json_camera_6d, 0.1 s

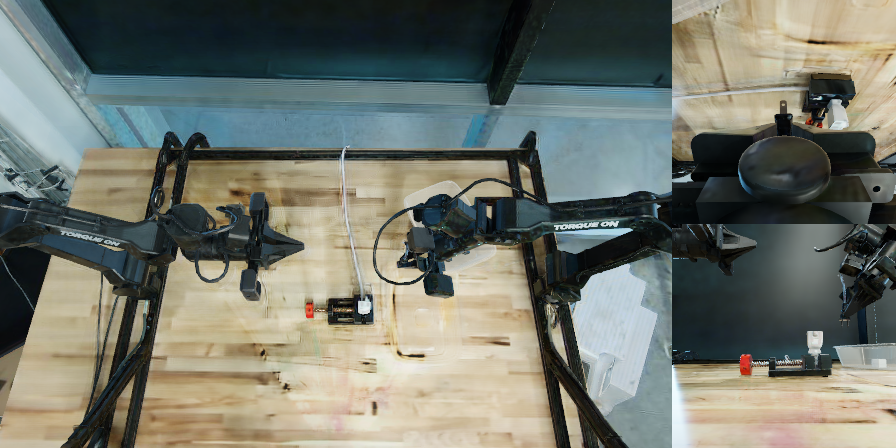R 146 78 928, -62 38 69, 6 90 -44, 12. Camera 999, -2 -43 -90
{"arm": {"position": [0.146, 0.078, 0.928], "rotation": [0.786, 0.230, 0.574, 0.058, 0.897, -0.439], "gripper": 0.012}}

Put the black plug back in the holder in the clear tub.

{"arm": {"position": [0.165, 0.063, 0.936], "rotation": [0.788, 0.226, 0.573, 0.068, 0.892, -0.447], "gripper": 0.000}}
